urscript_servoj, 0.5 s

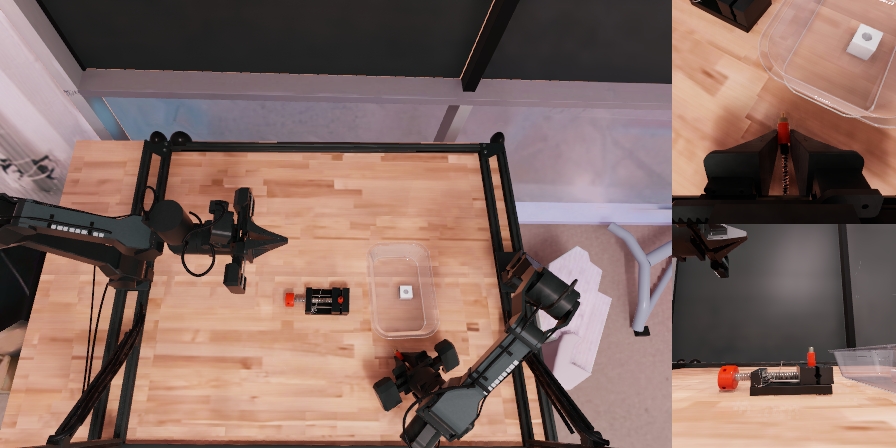R joints 49 121 80 -63 36 -66, 292 180 28, 32 -54 -78, -87 -50 -1, 10. Camera 478 299 1037, -4 -40 -92, -100 1 4
servoj([0.8580, 2.1048, 1.3881, -1.0991, 0.6298, -1.1532])
rq_move(222)

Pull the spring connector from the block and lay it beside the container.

servoj([0.8573, 2.1325, 1.3651, -1.0497, 0.6289, -1.1590])
rq_move(255)
